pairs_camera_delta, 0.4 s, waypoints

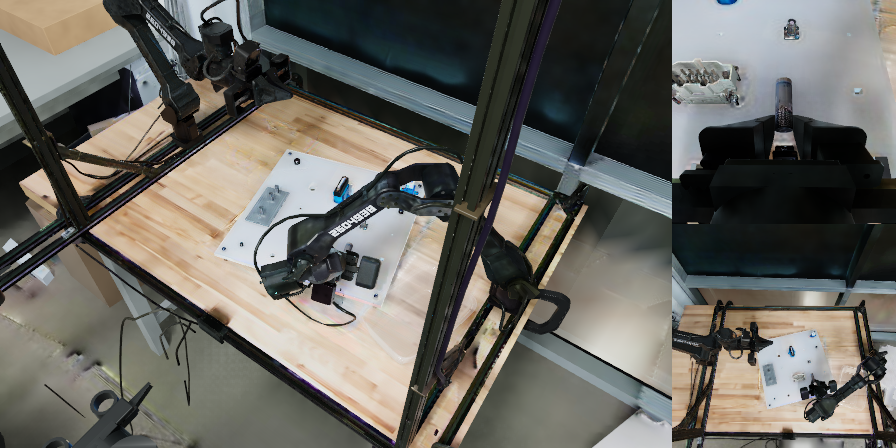R 14 74 1092, 25 -2 97, 93 26 -24, 16. Camera 903, 0 -67 -74

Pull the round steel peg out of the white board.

position x=+0 y=+1 z=-1 rotation rx=-0.3 ry=-0.2 rz=+0.0 grip=+18
